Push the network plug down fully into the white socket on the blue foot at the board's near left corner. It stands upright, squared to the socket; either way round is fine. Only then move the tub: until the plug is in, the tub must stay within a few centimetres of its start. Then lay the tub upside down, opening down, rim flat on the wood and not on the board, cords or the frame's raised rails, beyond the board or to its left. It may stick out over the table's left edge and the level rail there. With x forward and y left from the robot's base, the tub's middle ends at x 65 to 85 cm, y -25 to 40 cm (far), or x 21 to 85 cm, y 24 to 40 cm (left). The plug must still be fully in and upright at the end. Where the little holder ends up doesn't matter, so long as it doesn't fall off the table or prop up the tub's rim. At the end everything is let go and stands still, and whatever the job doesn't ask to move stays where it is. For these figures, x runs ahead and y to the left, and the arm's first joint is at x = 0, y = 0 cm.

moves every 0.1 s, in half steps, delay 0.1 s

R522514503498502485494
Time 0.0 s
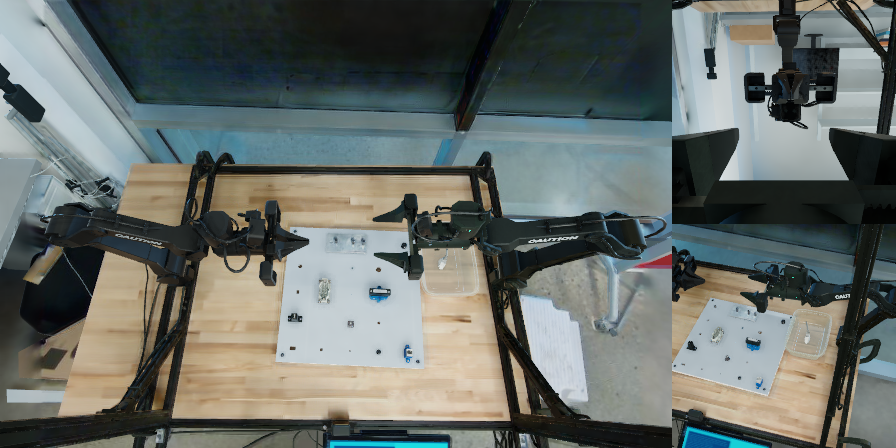C565 R518685329400508500500503400080

R543528509498502468494
R553532509497502462489
R553532509497504462492
R553532509497504462489
R555534510498504460493
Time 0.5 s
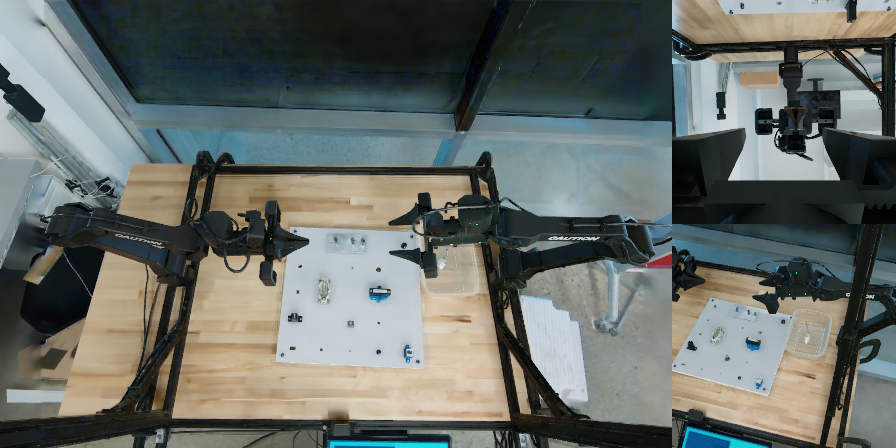C565 R528691331406534502498501400067

R555536510497502462490
R553536509495502462493
R553536509495502462490
R554536507498502460494
R552538507498504460491
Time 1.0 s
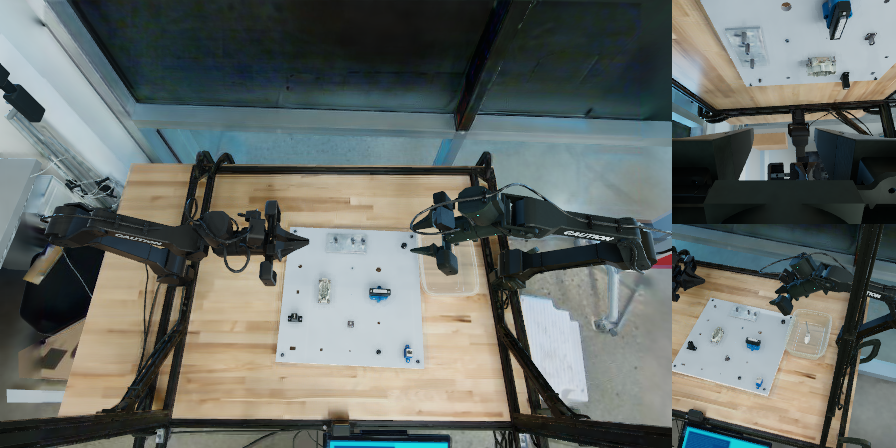C565 R542700333423563503496499400052

R551538509497504462494
R551540511497504462492
R551540511498504460495
R549540508498502460493
R551540509496504460495
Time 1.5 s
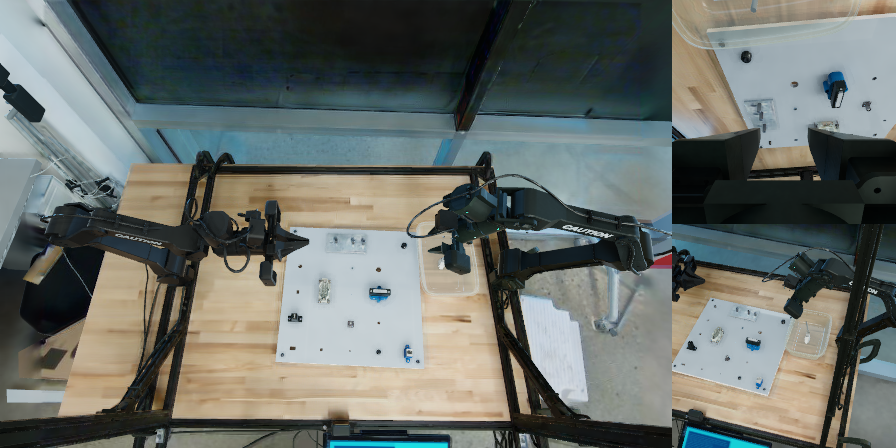C565 R556710335448585502493498400041

R549542508495504462494
R548542508497504462500
R542540506499502465495
R536536505498502468500
R528528505498502475500
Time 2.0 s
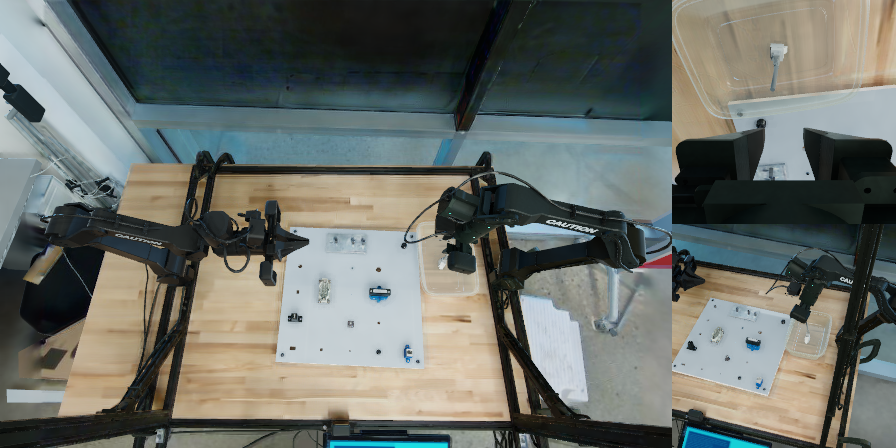C565 R567719337477597501489499401033

R516516502499502487500
R512514501499500489500
R514516501497500487500
R514516503499502487500
R512514503500502490500
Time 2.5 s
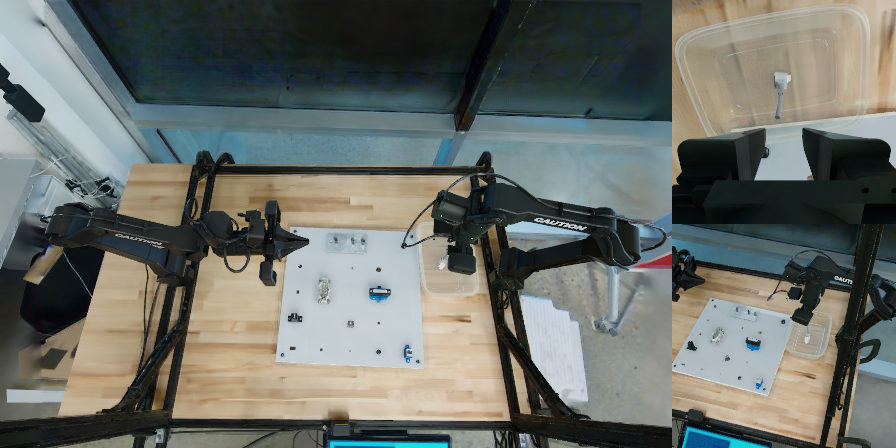C565 R572724338490600499489498401032

R508512500500502492500
R508510500498500491500
R508510500498500491500
R510510502500502492500
R506508501
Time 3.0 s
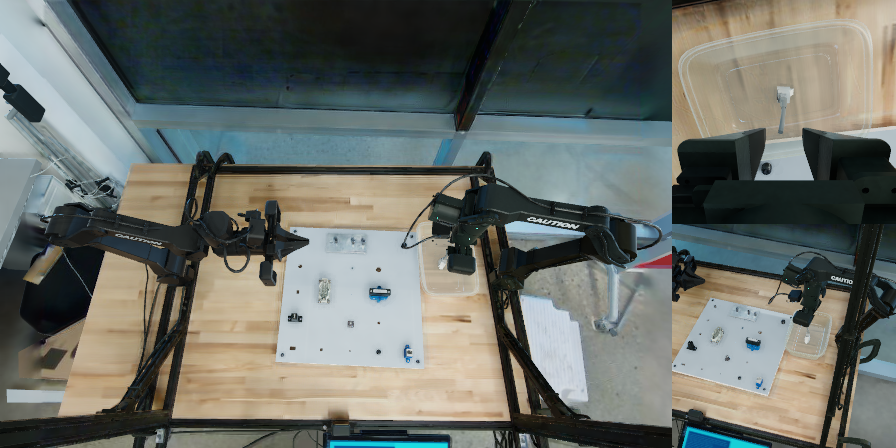C565 R574726338497600499488499401032

R502504500
hold
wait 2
R502532500499500498494
R502556500499500498494
R500554500
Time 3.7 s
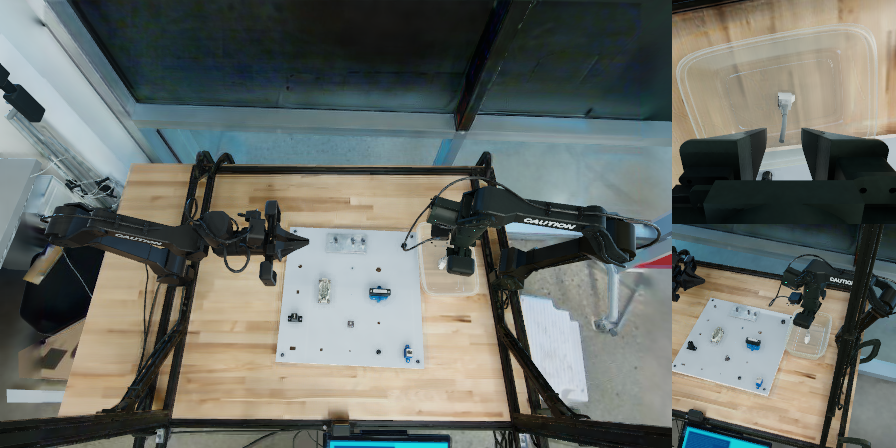C565 R575731338500600499487499401029

R498542500502498500495
R500536500
R500532500
R500524500
R500520500
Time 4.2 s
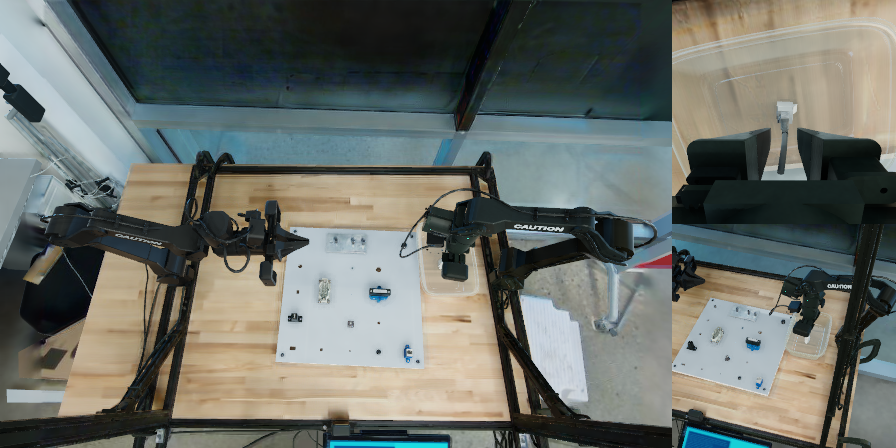C565 R574741338500600499488499401023

R500516500
R500514500
R500512500
R500512500
R502512500
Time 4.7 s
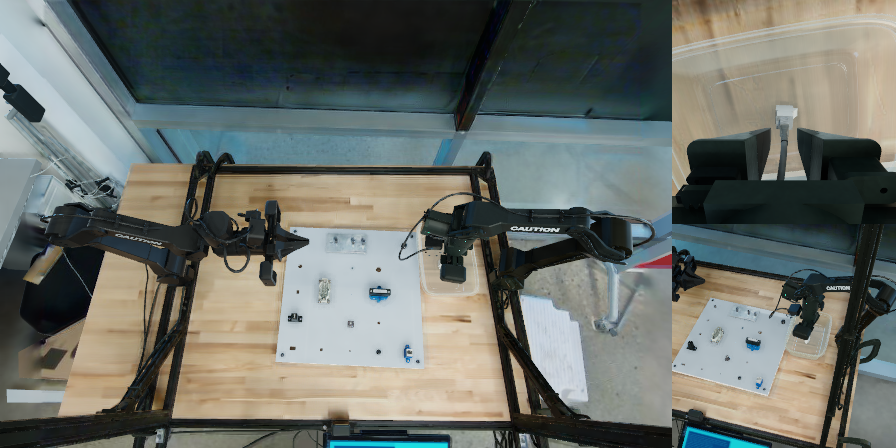C565 R574744338500600499488499401023

R502512500
R500506500500500500477
R500502500500502500477
R500500500500502500489
R500500500500500500492
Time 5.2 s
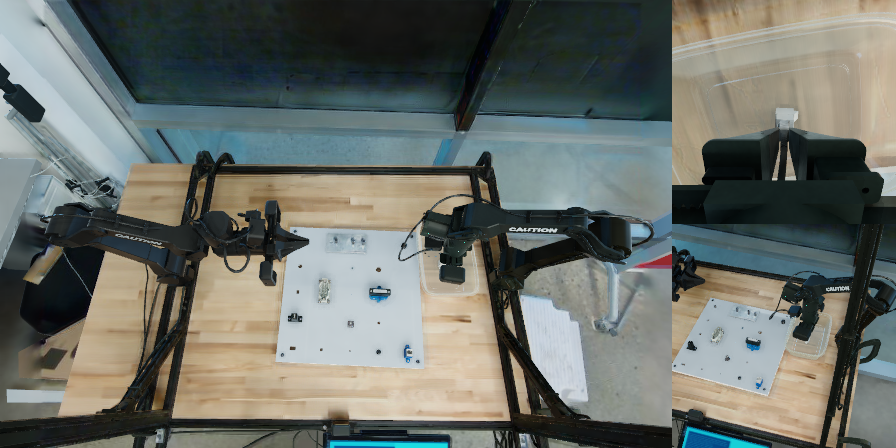C565 R575746338500600499488499401008

R500500500500500500492
R500500502500500500492
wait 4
R500486500
R500472500
R495446488500498502492
R492428475497498503492
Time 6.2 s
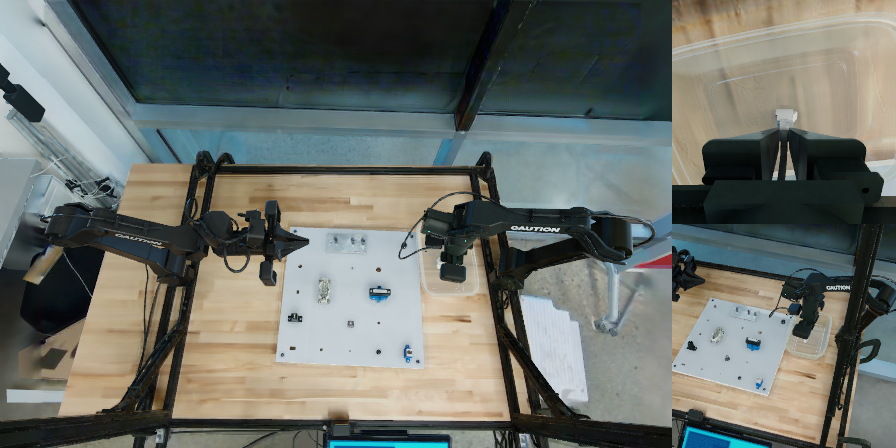C565 R574742338500600499488499401008

R480440456497498505492
R473462442494498507492
R470474439494496507492
R472482439494496507492
R471490435494496507492
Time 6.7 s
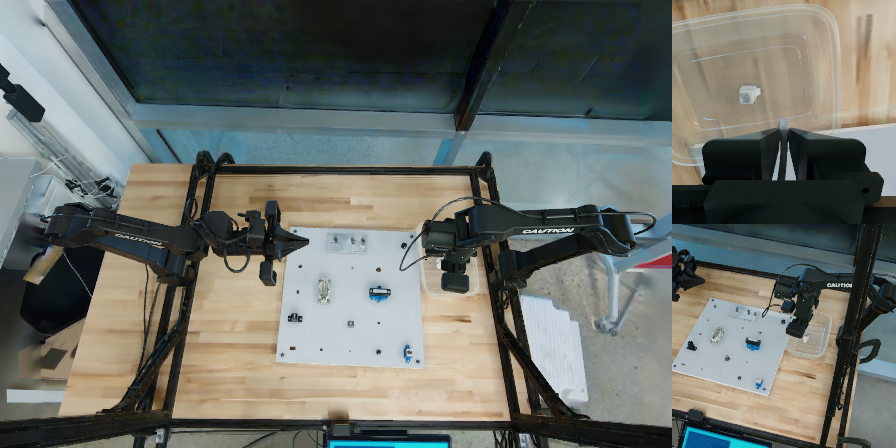C565 R569731326495600496491496400008

R471494435494496507492
R469494435494496509492
R467496432494496509492
R469498435494496509492
R469500435492496508492
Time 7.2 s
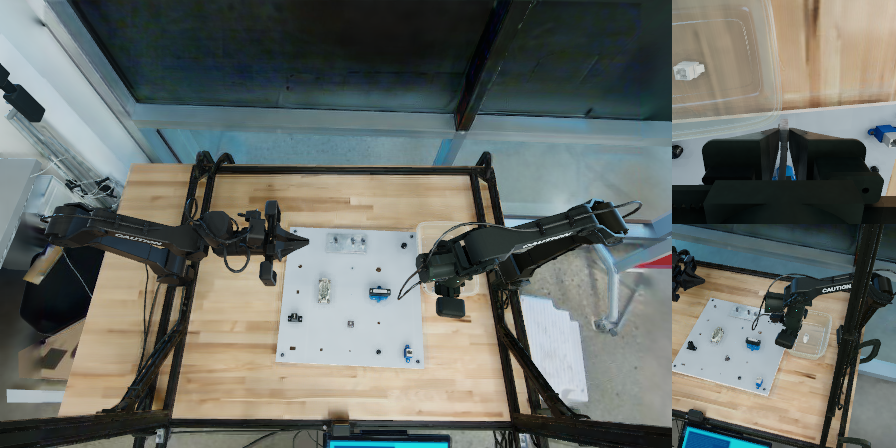C565 R561729310488599492495491401008

R467498434492496508492
R469498435494496509492
R469498435494496507492
R469498433494494507492
R469498435494496507492
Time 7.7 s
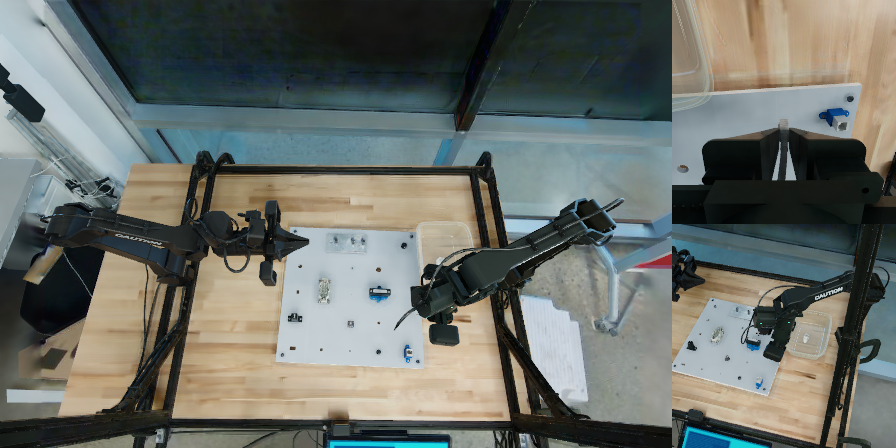C565 R553729293482597485500485401008

R473506442494496507492
R477510451497498505492
R481512462497498503492
R485510469497498503492
R487508476
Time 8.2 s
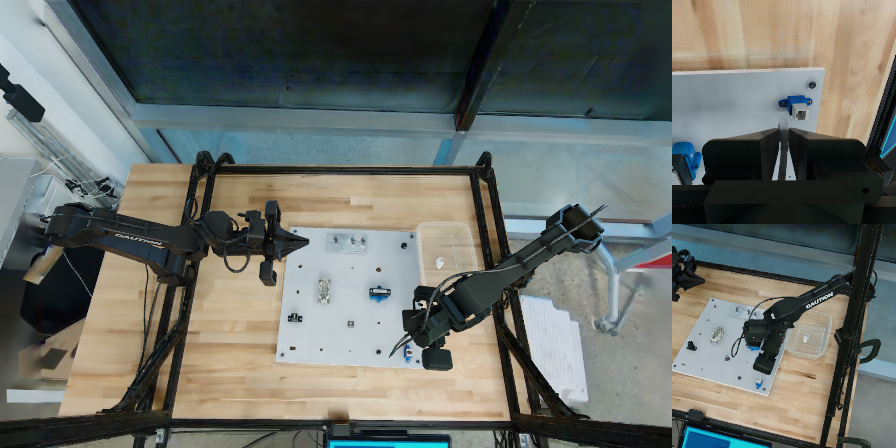C565 R547731281478596482504482402008

R494502484
R495504488
R494508490
R494510490
R496508491
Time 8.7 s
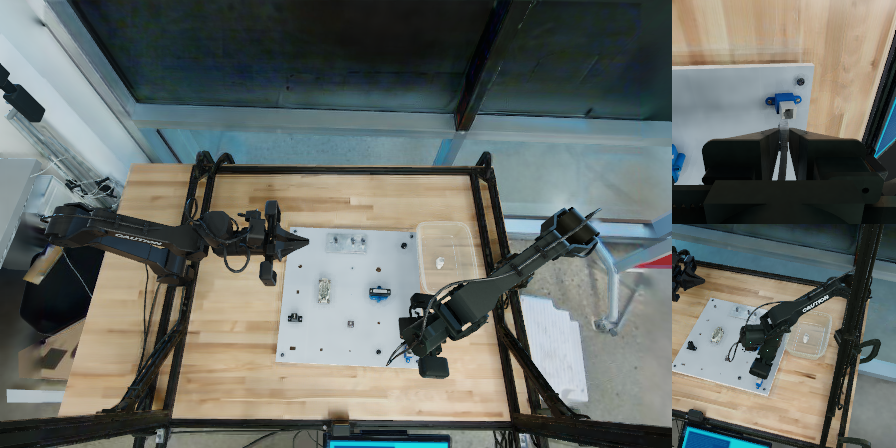C565 R545733277478596481504481402008

R496506491500500502492
R496508491
R496508491
R497506495
hold
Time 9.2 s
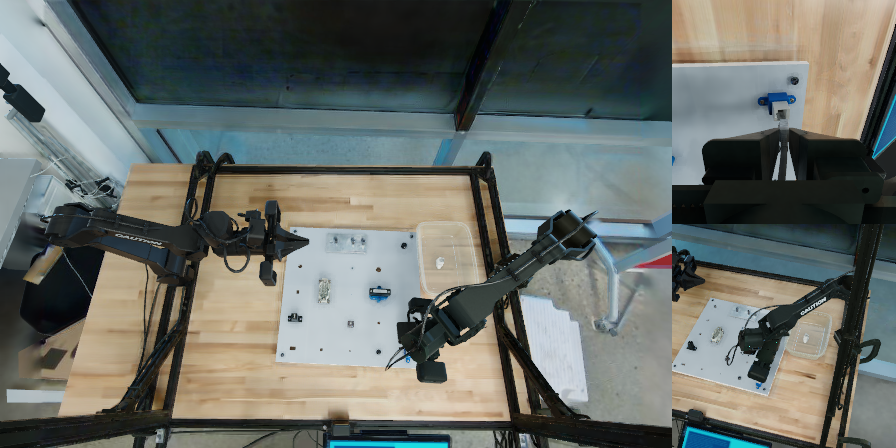C565 R544735275477595481504481402008

hold
hold
R500508500
R500514498
R501516496
R500516498
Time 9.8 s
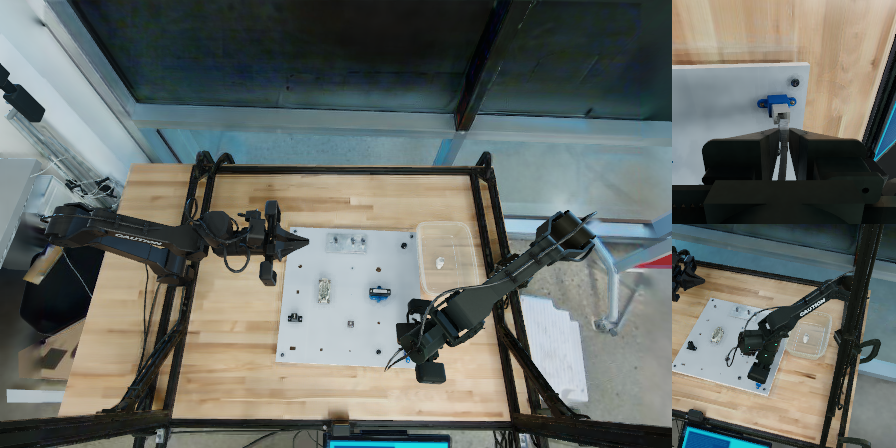C565 R544737275477595481504481402008

R504512501
R507508504
R510506509
R512506509
R507508506512502486492
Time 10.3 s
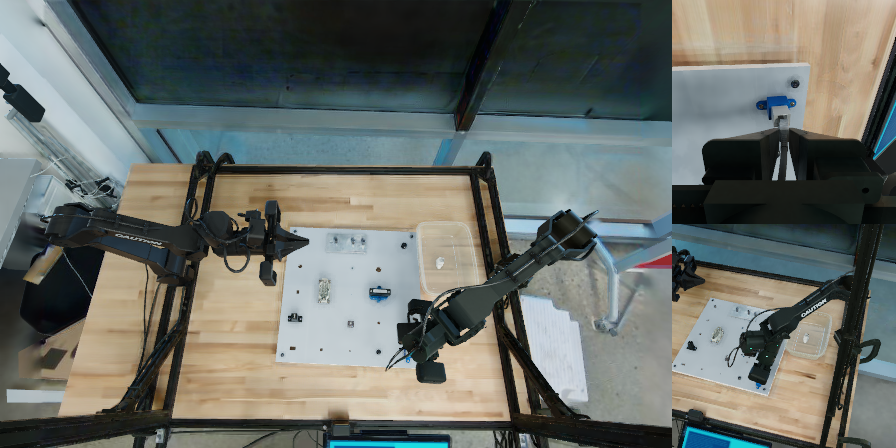C565 R544737275475595479504480402008

R502506499522502479492
R499504496527502474492
R500506498527504474492
R497502495522502479492
R497504497518502484492
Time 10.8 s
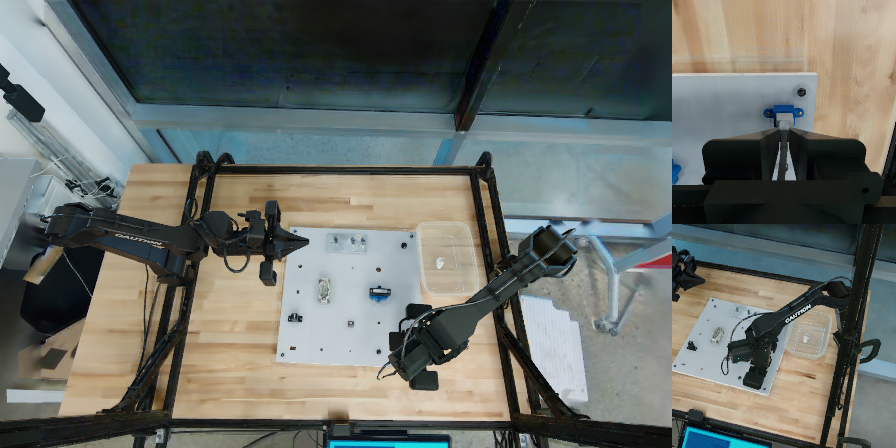C565 R545739275493600497500497400008

R497502497508500492492
R497502497
hold
hold
hold
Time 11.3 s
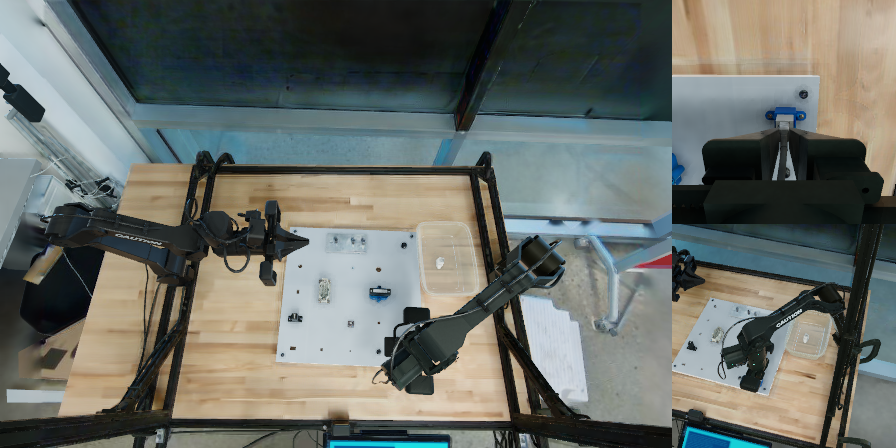C565 R544740275499600504500504400008

hold
R500504500
R500510500
R500508500
R500510500
R500512500
R500508500
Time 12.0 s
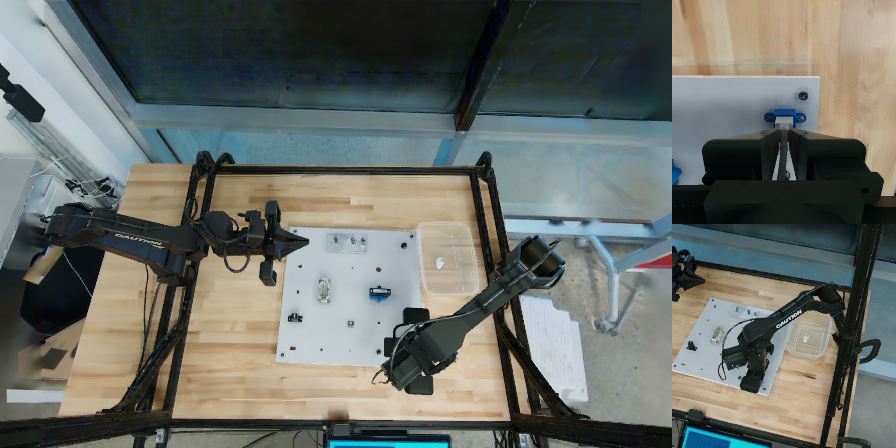C565 R544741274498600503500503400008

R500502500
R501498502
R500500502502500500524
R500500500500500500524
R500502500500500500519
hold
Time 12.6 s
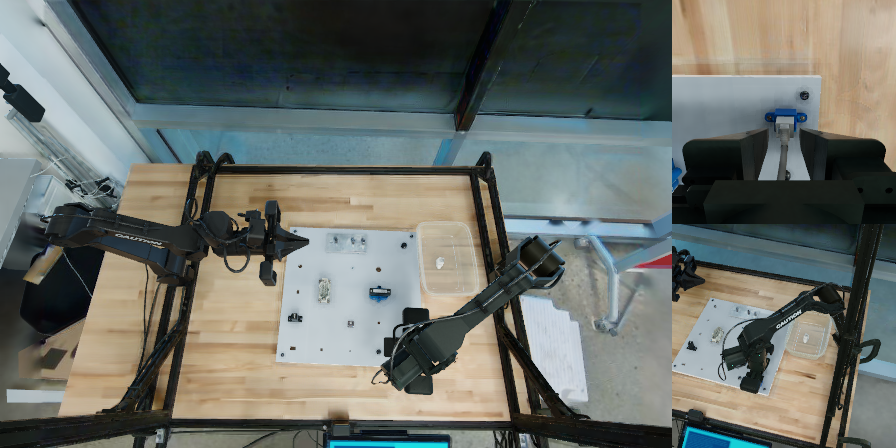C565 R544742275498600504500504400028

hold
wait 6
R515480500500500498506
R529460499500500498506
R548454499500500500505
R561464503
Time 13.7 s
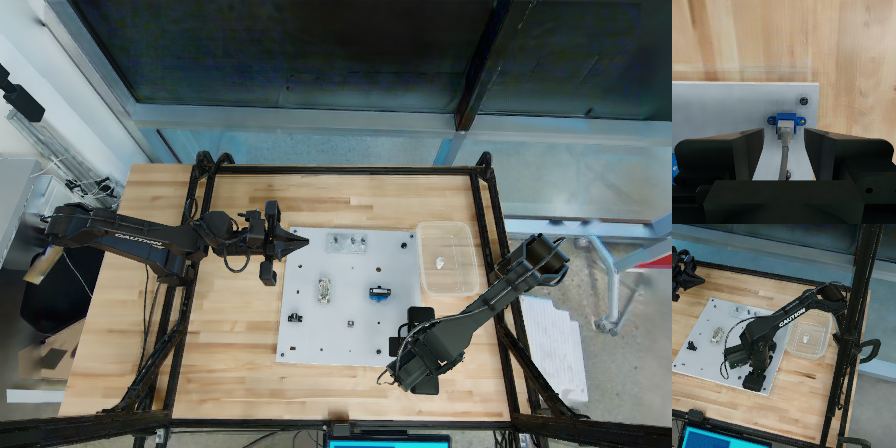C565 R548737275499600504500504400035

R559474502
R553486526506498500500
R549494545513498499500
R545496552517498498500
R537496559517500498500
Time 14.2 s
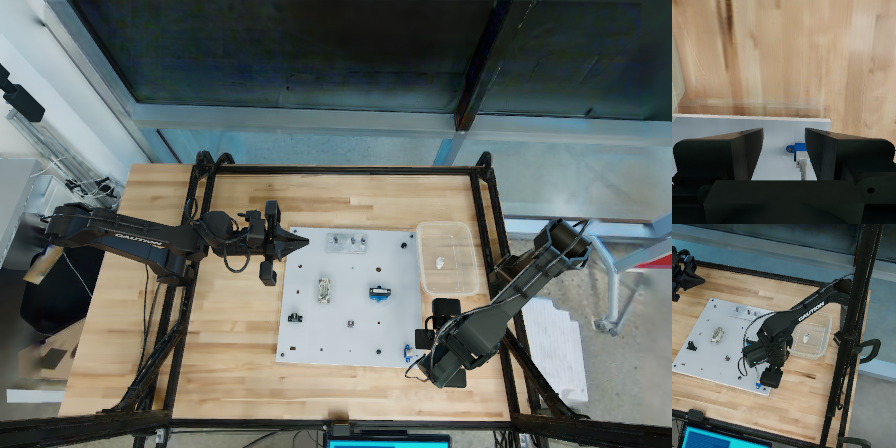C565 R561732280499600509501509400036

R531498565519500499500
R530500569519498499500
R531508567519498499500
R532512562516498500500
R528514552515498500500
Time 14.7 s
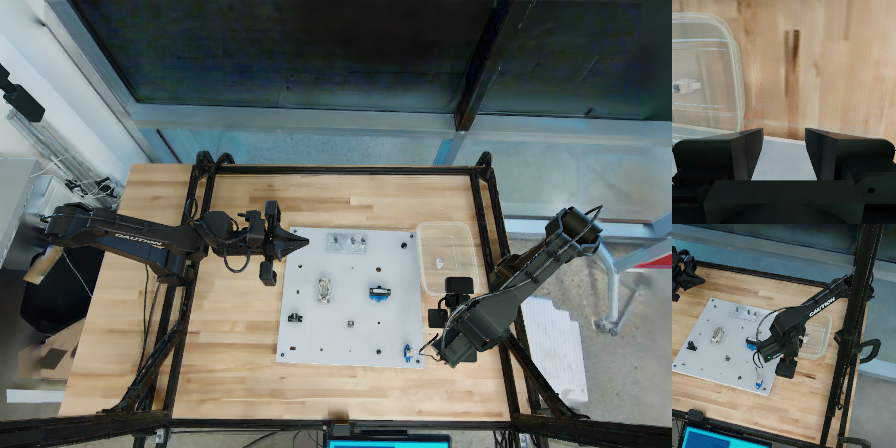C565 R570732297500597525503525403036

R517508531508498500500
R512512526506500500500
R510516525
R512516526504500499500
R508512518504498501500
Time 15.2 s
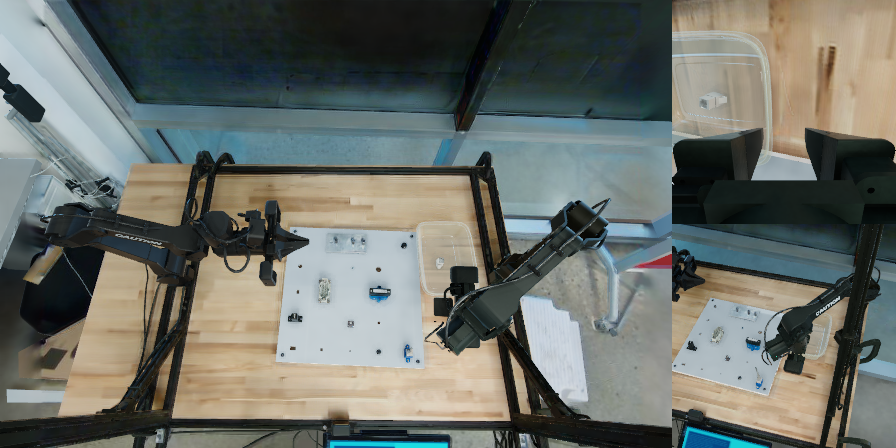C565 R574736305500595531503531405036

R507510514
R505508512504500501500
R506508510
R504506509
R504506509
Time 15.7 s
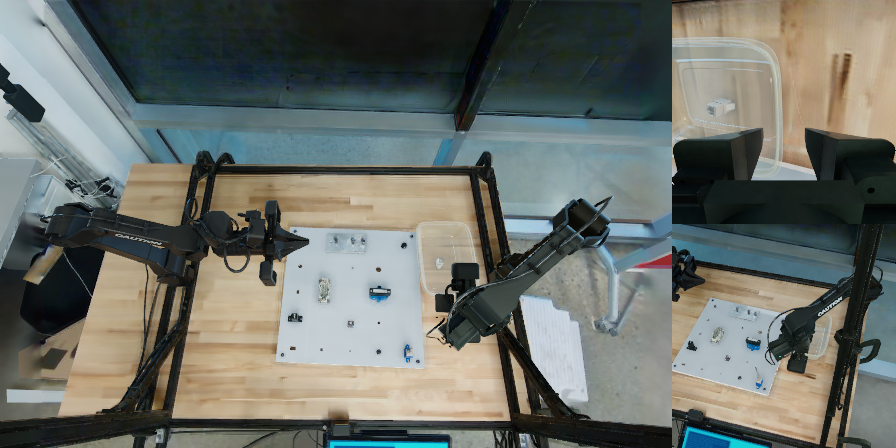C565 R576738308500594534503534406036

R504506509502498500500
R504504507
R501502502
hold
hold
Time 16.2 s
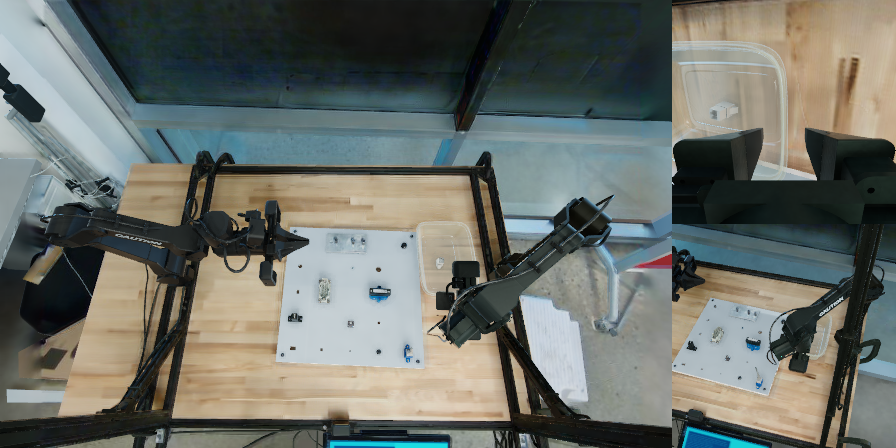C565 R576739310500594535504535406036

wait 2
R499518506500500502489
R498534510500500502489
R497538512500500500492
R498530510
R498524508
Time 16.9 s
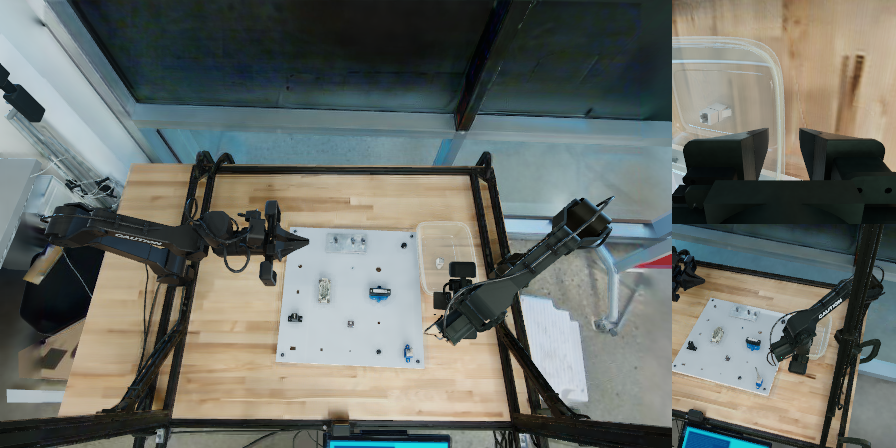C565 R576745311499594534504534406026

R499514504
R501512504500500500494
R501512504502500500494
R502512507
R499512504
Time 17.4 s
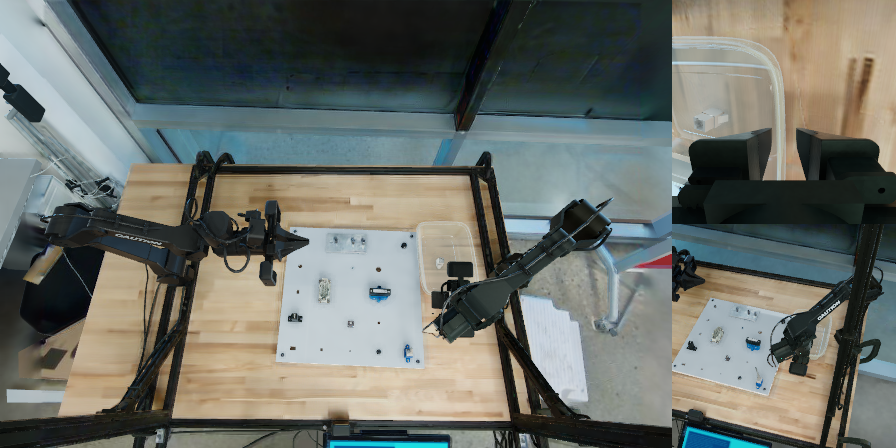C565 R576748313499594535504535406021

R501512504
R501512504
R501508504
R500504502500500500479
R500500500500500500479
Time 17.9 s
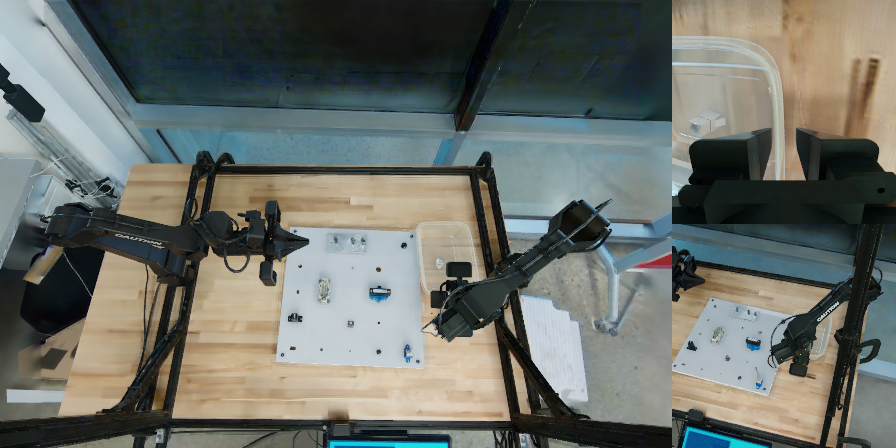C565 R576751314499594535504535406015

R500500500500500500490
hold
hold
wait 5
R500474498498500500497
R501446496496500501497
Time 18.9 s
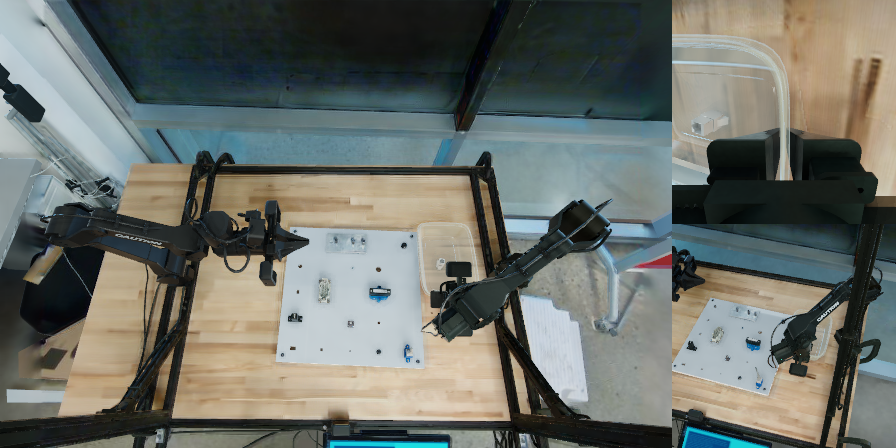C565 R576750314499594535504535406003

R500428485489500501497
R500422482488500499497
R499450487492500500497
R501482496
hold
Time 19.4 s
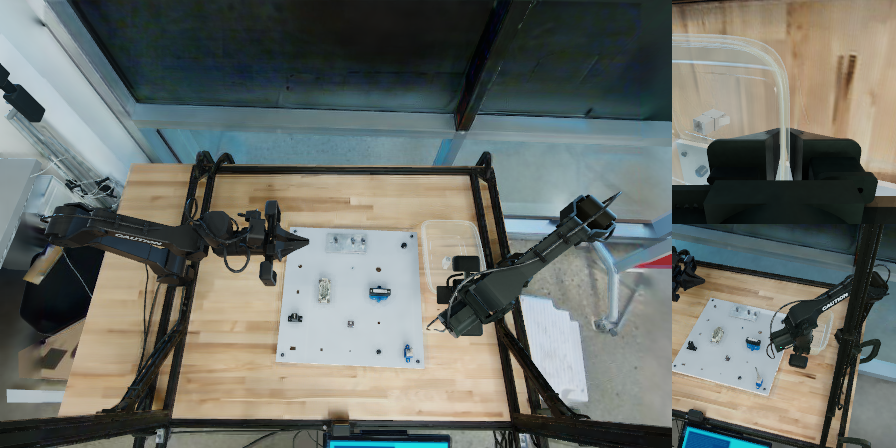C565 R576736311500596528503528404003

hold
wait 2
R494474484484500498497
R490446467468498496497
R489432454460500494497
R488432450460500494497
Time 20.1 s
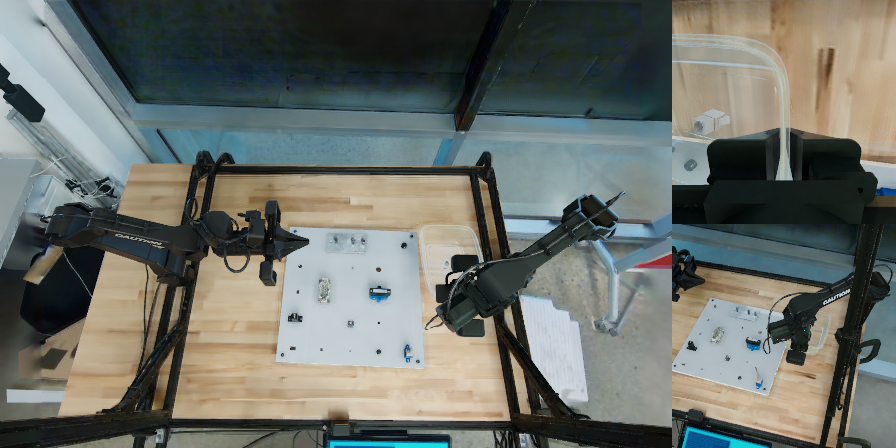C565 R574729306501599515504515401003

R487432445460502496497
R488434441460502496497
R488436433459502498497
R486438431459504498497
R484440422461508501497
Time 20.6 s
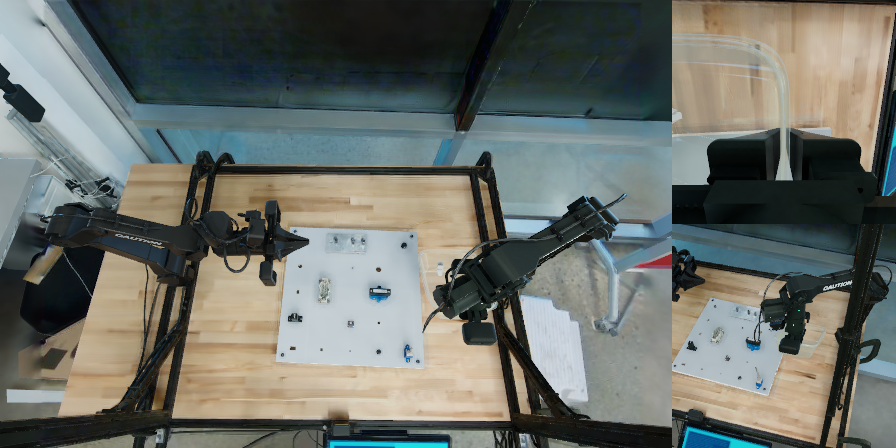C565 R571713291504598480502480402003

R484440416463514501497
R487450419468518502497
R491460430474522504497
R493470445483520504497
R492470442483522504497
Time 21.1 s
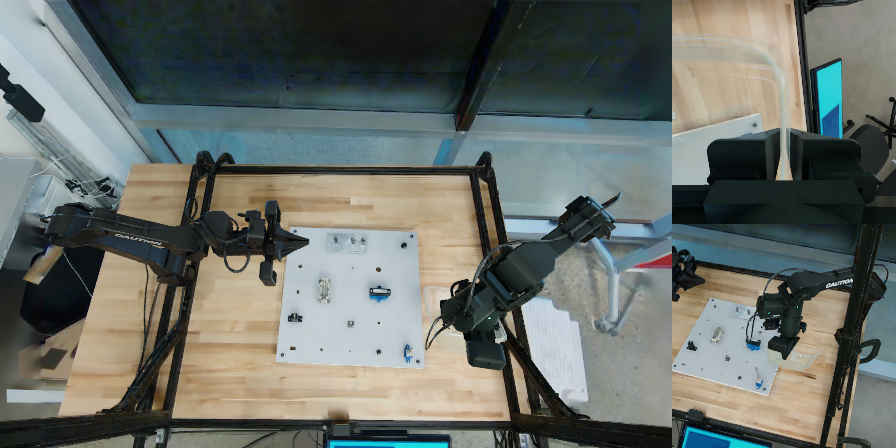C565 R567701272496589455489455411003

R491468436481526503497
R494476451485520502497
R491478452486524505497
R487478443484530506497
R482480438482538508497
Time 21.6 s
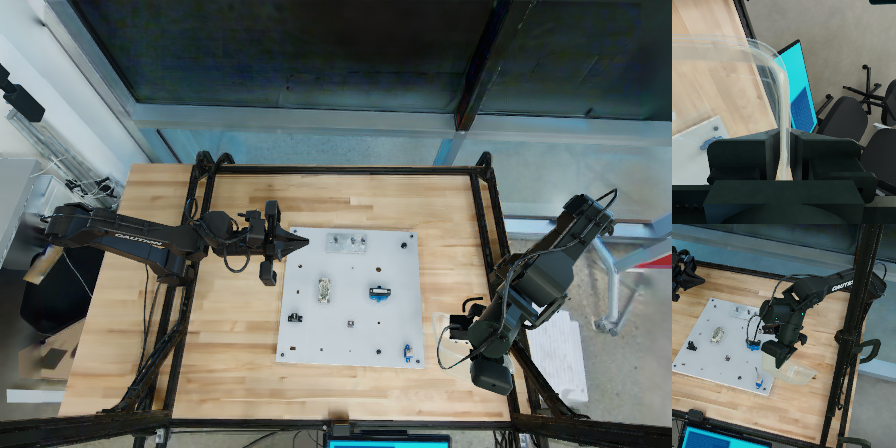C565 R565694259483582446475443422003

R480488448484538506497
R478496455488538507497
R473500460490538506497
R467502465492540506497
R465502469492540506497
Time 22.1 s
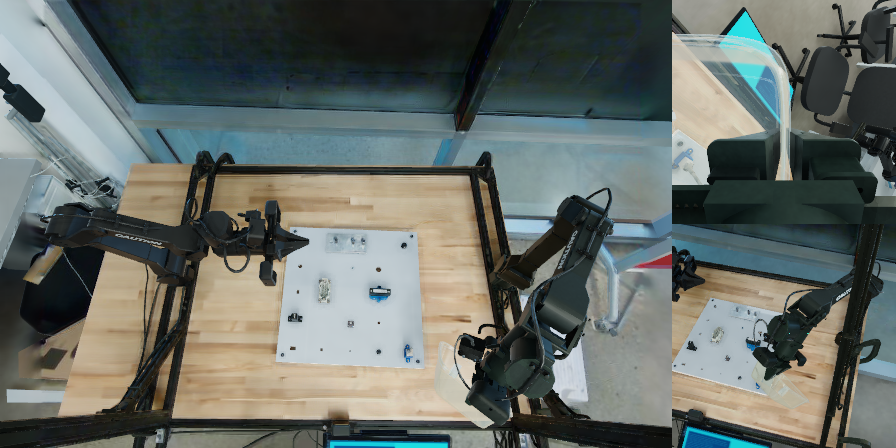C565 R559692247459574447456433440003

R464504472495540505497
R461506474495540505497
R460506478495540505497
R460506480494540507497
R458508485496540509497
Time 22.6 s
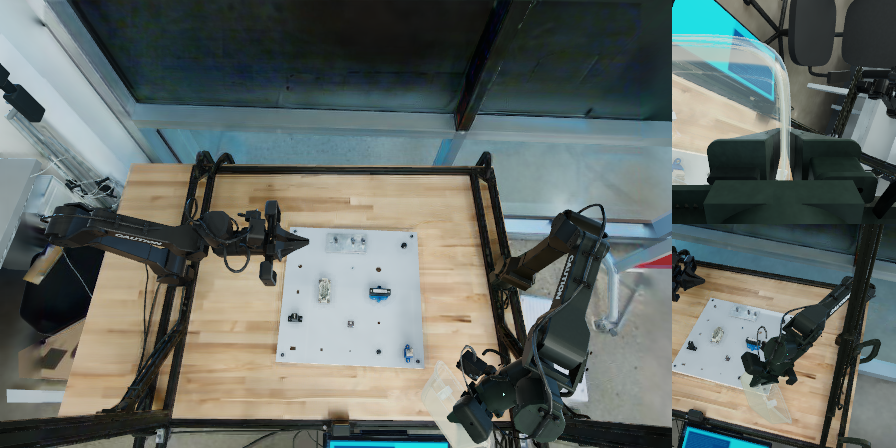C565 R550694240439569462443428461003

R457510489495538511497
R453514499495538513497
R452516502494536515497
R449518508495536519497
R448522510495534521497
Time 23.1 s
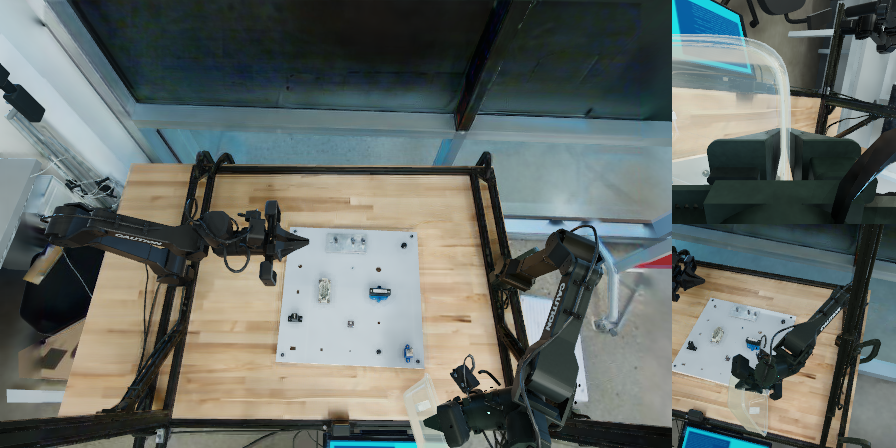C565 R538697239422559482443420483003

R458526512496530526497
R468526513497524530497
R483520510500516535497
R494512509499510537497
R500512506501506539497
